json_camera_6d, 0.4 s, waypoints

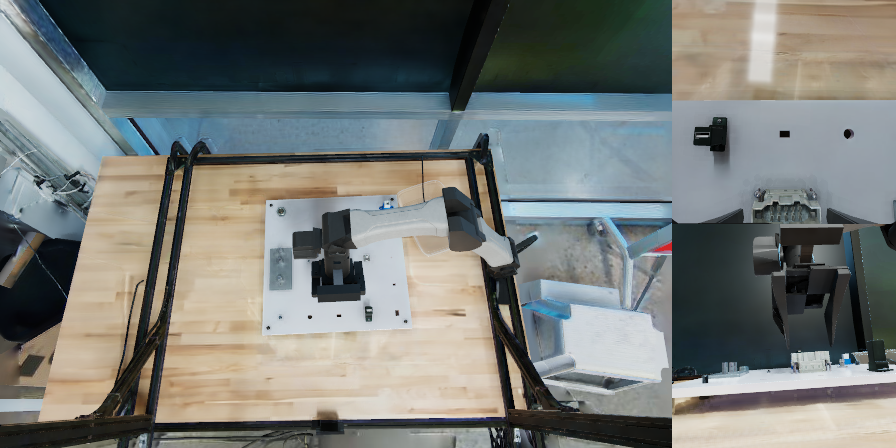R 4 148 1019, 3 77 64, -100 5 -1, 71. Camera 1076, -1 -39 -92
{"arm": {"position": [0.004, 0.148, 1.019], "rotation": [0.038, 0.634, -0.772, -0.999, 0.046, -0.012], "gripper": 0.071}}

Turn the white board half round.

{"arm": {"position": [0.005, 0.155, 1.042], "rotation": [0.037, 0.638, -0.769, -0.999, 0.049, -0.006], "gripper": 0.072}}
